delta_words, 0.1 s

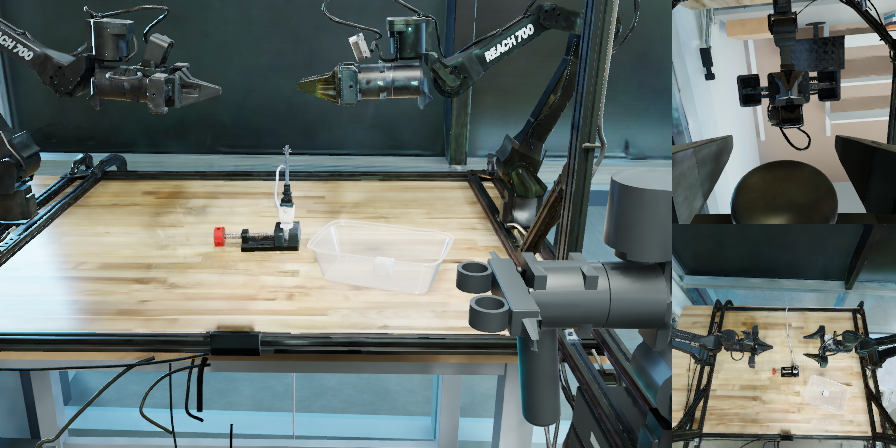R -50 189 1211, -100 4 3, -3 -8 -100, 80. Camera 463, 0 34 94, 100 0 0

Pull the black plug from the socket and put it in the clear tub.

R right 1 down 8 near 3 tipright 1
